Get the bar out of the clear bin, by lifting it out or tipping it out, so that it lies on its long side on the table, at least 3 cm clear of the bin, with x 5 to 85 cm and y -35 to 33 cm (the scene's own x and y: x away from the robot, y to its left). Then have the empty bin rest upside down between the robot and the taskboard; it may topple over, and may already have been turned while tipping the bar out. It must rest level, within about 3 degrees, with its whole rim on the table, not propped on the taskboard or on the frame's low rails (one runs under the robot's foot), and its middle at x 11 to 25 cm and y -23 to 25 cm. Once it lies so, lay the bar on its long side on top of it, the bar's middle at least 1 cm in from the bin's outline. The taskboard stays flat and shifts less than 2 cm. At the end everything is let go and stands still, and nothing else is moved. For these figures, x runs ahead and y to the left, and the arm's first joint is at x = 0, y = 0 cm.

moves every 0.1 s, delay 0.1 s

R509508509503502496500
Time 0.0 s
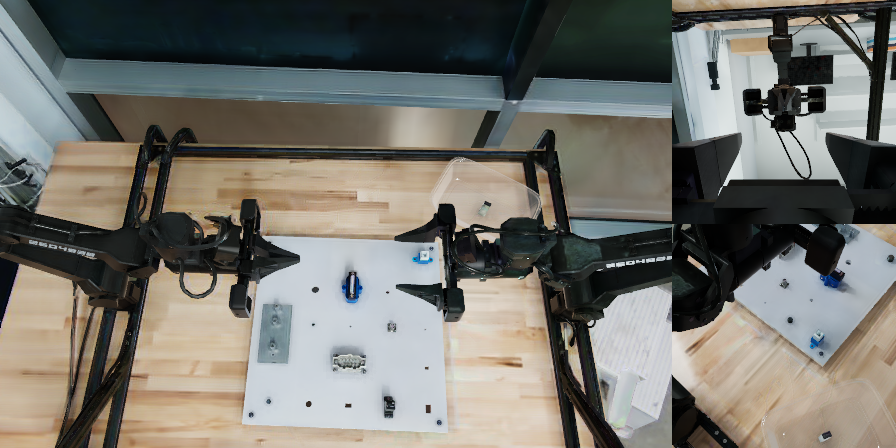C565 R526688322400509500499491400080

R518517518506504492500
R523522522507504489500
R515515513504502493500
R514514514503503493500
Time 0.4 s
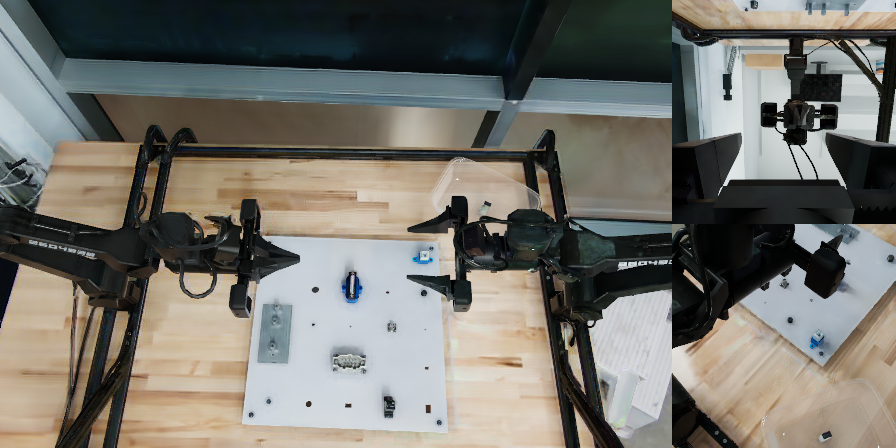C565 R534694329402520506494499400080

R517519518504504491500
R521522523505505489500
R514515514504503493500
R514515514503504493491
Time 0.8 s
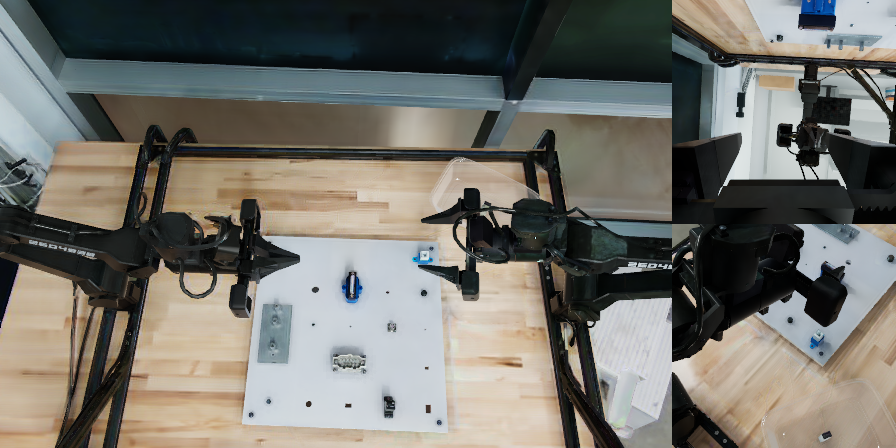C565 R540700336406530512489506401080

R518518519503505491491
R521522523503506489494
R514515514502503492500
R514514514501503493491
